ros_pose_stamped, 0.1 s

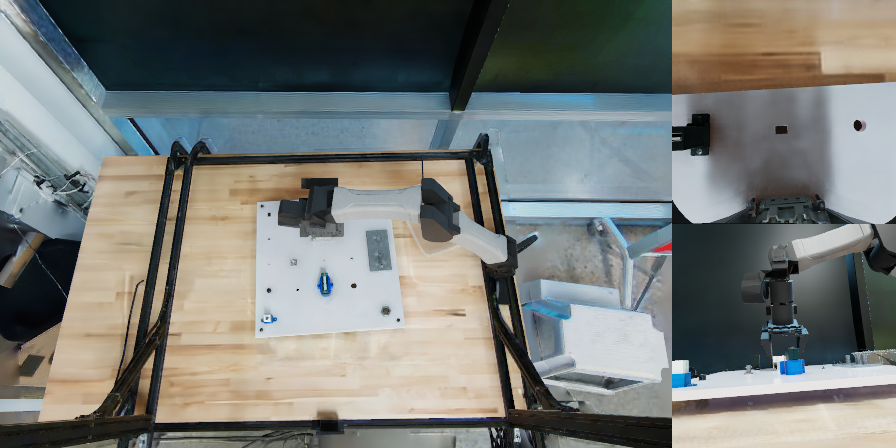R 474 -100 47, 0 -44 -90, -100 1 -1, 61. Camera 432 317 1076, 0 -40 -92, -100 2 -1
pose: {position: {x: 0.4741, y: -0.1000, z: 0.0474}, orientation: {x: 0.686, y: -0.692, z: 0.160, w: 0.157}}
gripper: {position: 0.0610}

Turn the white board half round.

pose: {position: {x: 0.4738, y: -0.1030, z: 0.0506}, orientation: {x: 0.684, y: -0.693, z: 0.160, w: 0.161}}
gripper: {position: 0.0213}
